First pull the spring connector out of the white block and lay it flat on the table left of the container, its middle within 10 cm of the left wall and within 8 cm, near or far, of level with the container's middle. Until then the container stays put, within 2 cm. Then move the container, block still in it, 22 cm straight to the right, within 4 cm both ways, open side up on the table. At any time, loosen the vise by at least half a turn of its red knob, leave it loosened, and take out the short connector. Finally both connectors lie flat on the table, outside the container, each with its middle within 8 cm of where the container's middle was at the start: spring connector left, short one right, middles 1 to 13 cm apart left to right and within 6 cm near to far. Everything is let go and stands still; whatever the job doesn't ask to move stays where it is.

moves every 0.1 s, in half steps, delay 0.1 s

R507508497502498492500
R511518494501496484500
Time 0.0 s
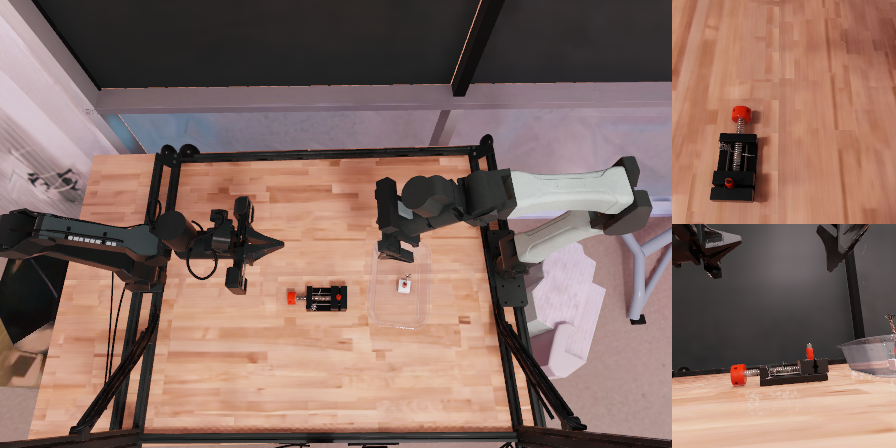C567 R526712325427568504498492600074

R521532488504494470500
R532554482506492454500
R545574479506490442500
R557584482508488436500
R563582485508488434494
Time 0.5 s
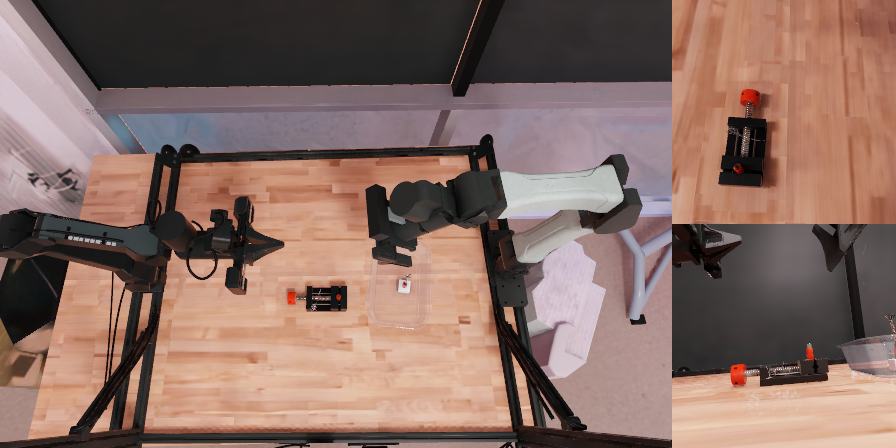C567 R527716322440580501492492599072

R565574485508488434494
R565570483508486436500
R567568484509486437500
R567566484509486437500
R566564486508486436500
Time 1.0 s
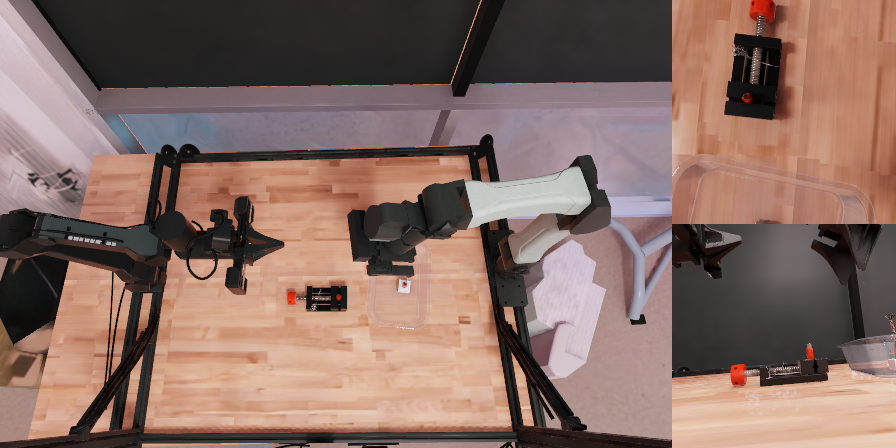C567 R534726319468595502484493598069

R562558487507486440495
R561550491507488446495
R555540491506488452500
R544526493506490464500
R540522496505492468500
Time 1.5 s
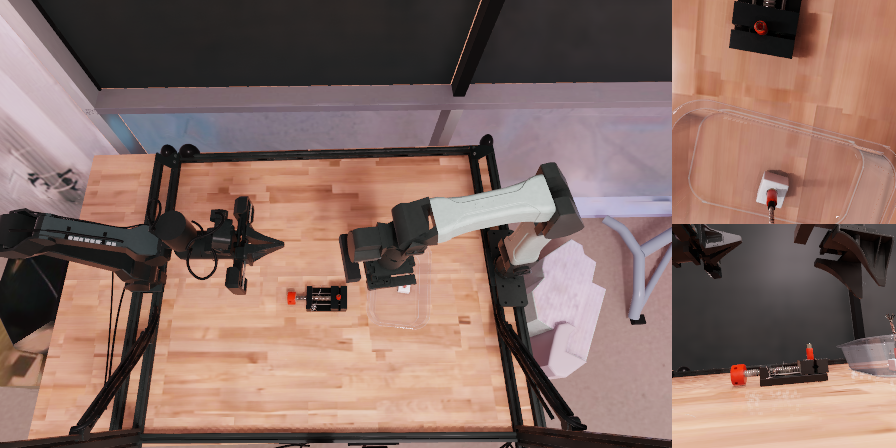C567 R539732317489599504479494597063

R538522496504492470500
R536524495503492468500
R536526493503492468500
R534522495502492472500
R534518495502492474500
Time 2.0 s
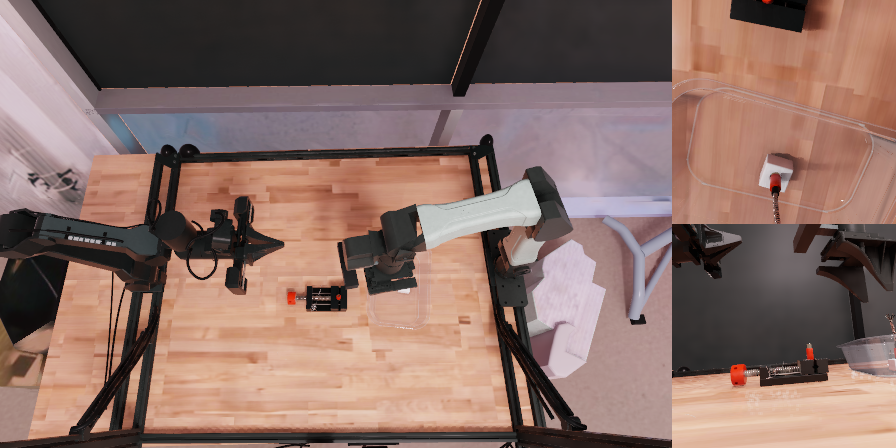C567 R542734316499600505477495597063

R532516495502492474500
R528514496501492476500
R526514495500492480500
R524510495502494482500
R523508497501494484500
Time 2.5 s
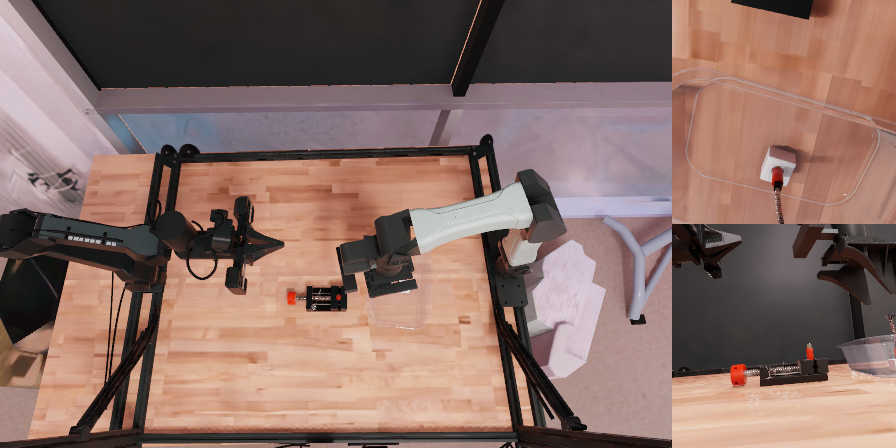C567 R542735316503600506475495597063

R523508497501494484500
R521510498501496484500
R519508498501496486500
R513506499500496492500
R507500497
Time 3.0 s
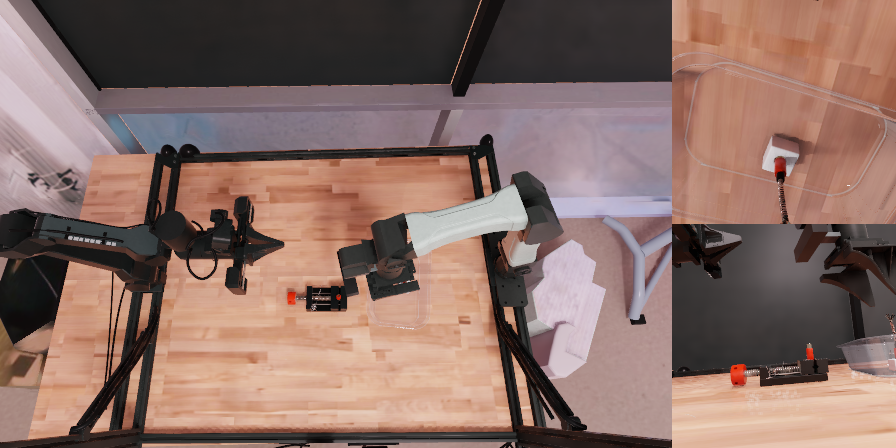C567 R545736316509599507473496596063

hold
hold
hold
hold
hold
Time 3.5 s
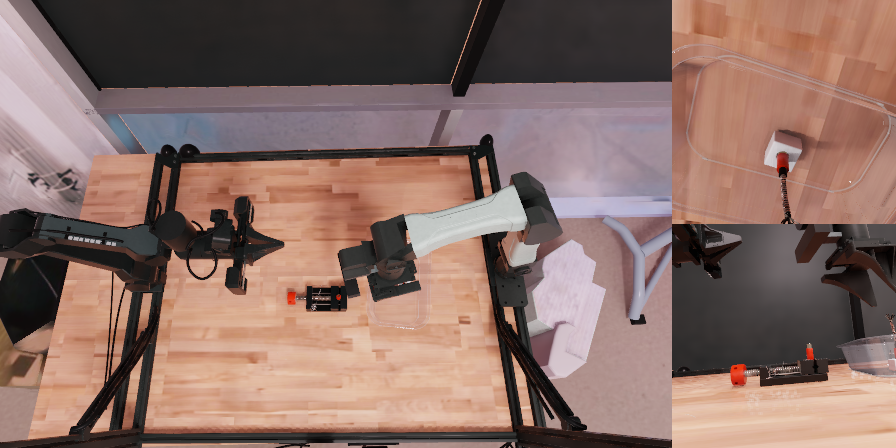C567 R545736316510599507472497596063

R500516500501502496500
R500532500502502490500
R500560498504502482495
R500580498505502475495
R500566498504502480500
R502564498505502485496
R500558498504502489493
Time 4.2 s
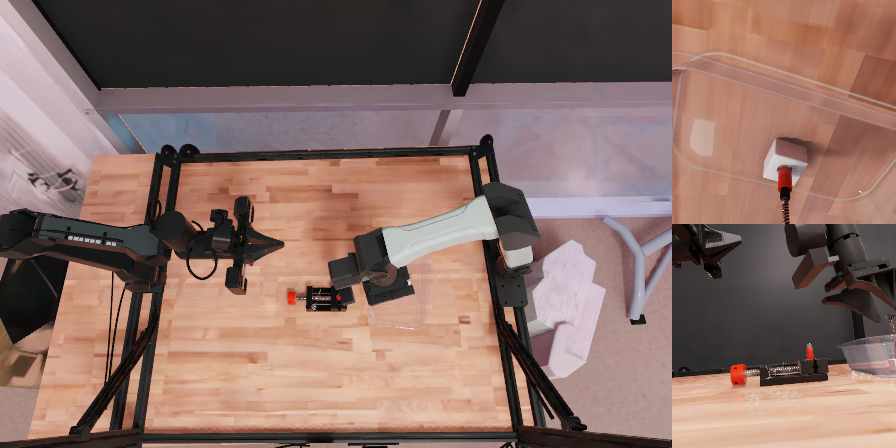C567 R546746316523597509472498596054

R500560498504502489500
R500550500504502491500
R500546502503502495487
R500538502502502498488
R502540502
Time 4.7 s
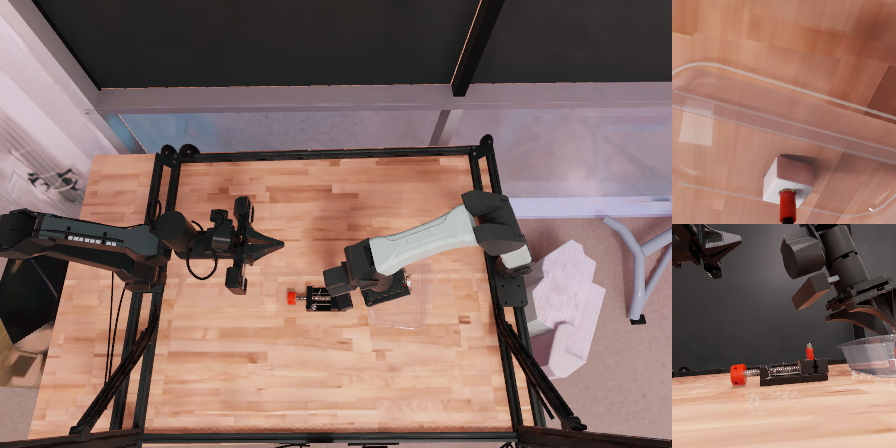C567 R547752315530595510471499596036

R502542502502502498500
R500534502
R500534502502502500490
R500534502502502502490
R502534502
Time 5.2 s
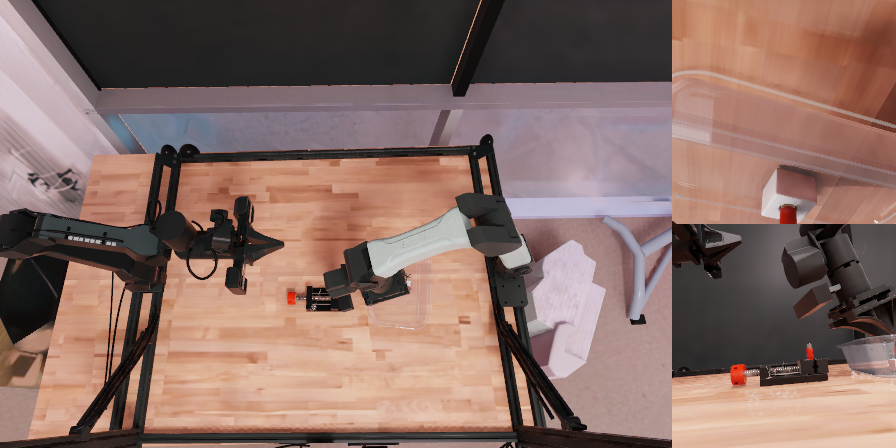C567 R548755316531594511471499596028

R502532502
R500530502502502502495
R498526502
R498522502
R498520502
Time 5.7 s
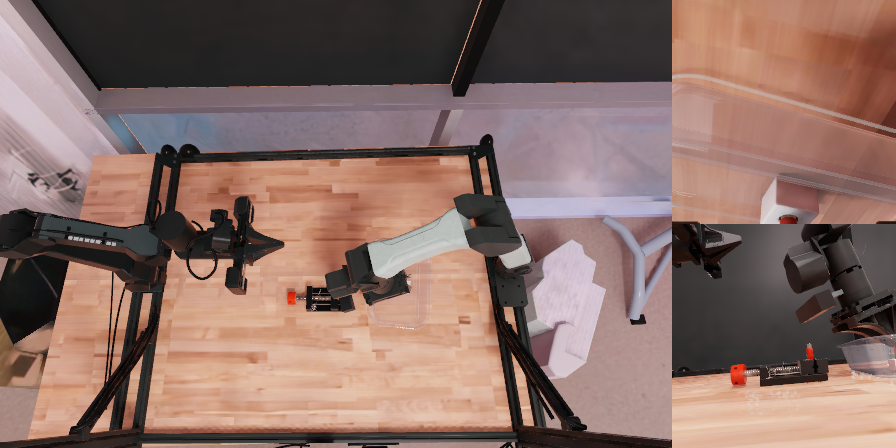C567 R548757316531594511471499596025

R498520502
R500520502
R500516502
R498510502
R496504501
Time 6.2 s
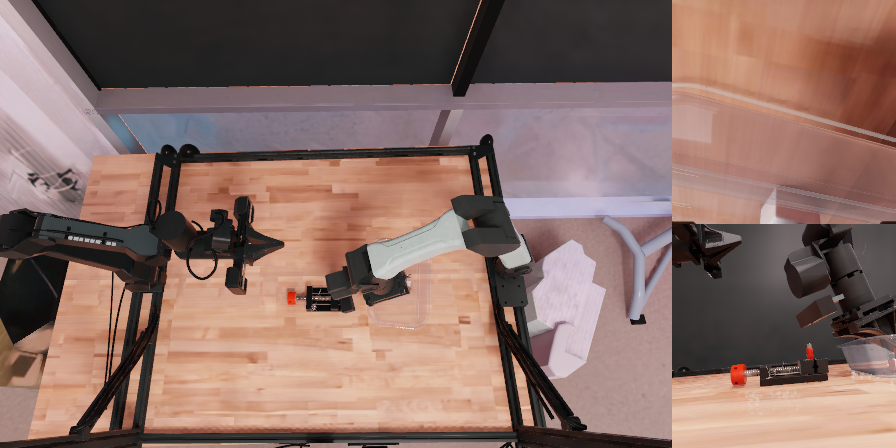C567 R548759316531594511471499596025

hold
hold
hold
hold
R502498502502502498475
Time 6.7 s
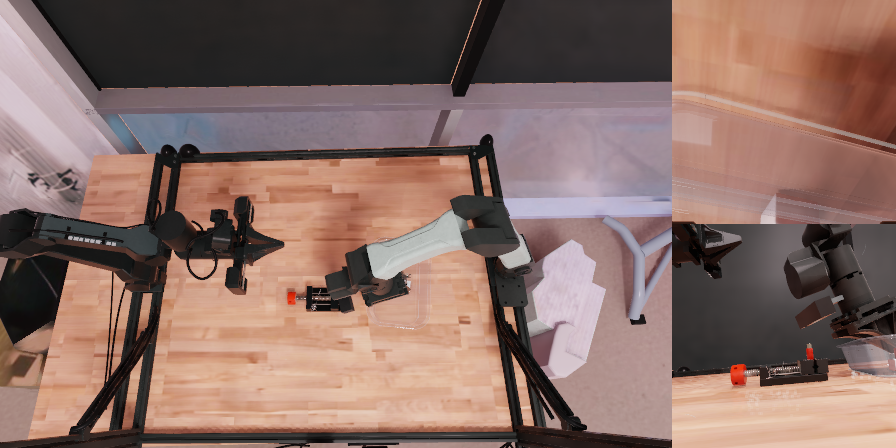C567 R548759316531595511471499596025

R502498500500502498475
R500498500500500500488
R502498500500500500492
R502498500500500500492
R502498500500500500492
R502488500
R500478500
R500456500498500508492
R500432500496500518492
R498420500495500525492
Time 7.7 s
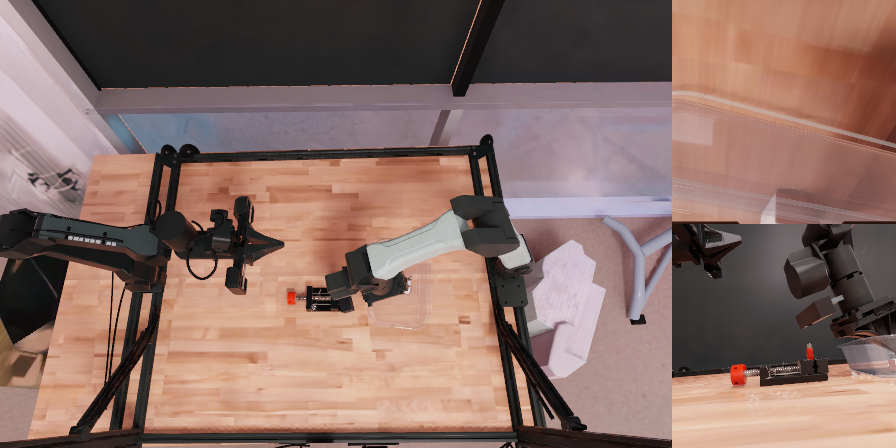C567 R548758315530595510472498596009

R500414500493500531492
R508440502495500522492
R514468503498500508492
R512486503
R510490502
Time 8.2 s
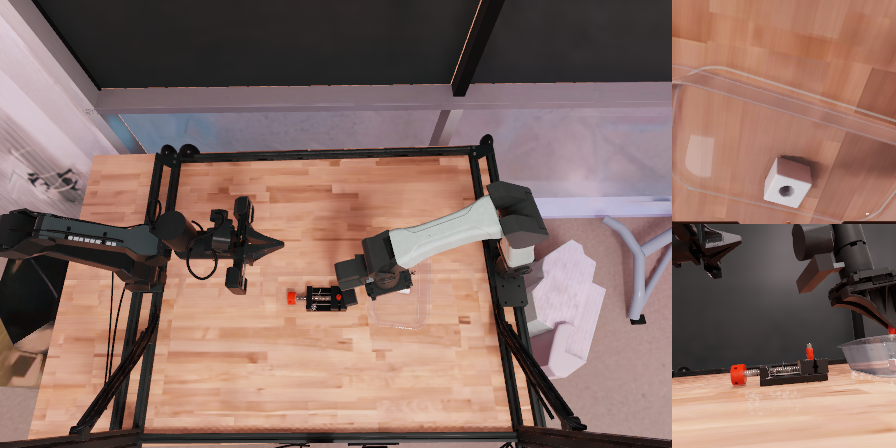C567 R546749315516598508472497596009

R509490504
R510490502
R510490502
R510490502
R505490503
R504490501
R500494500
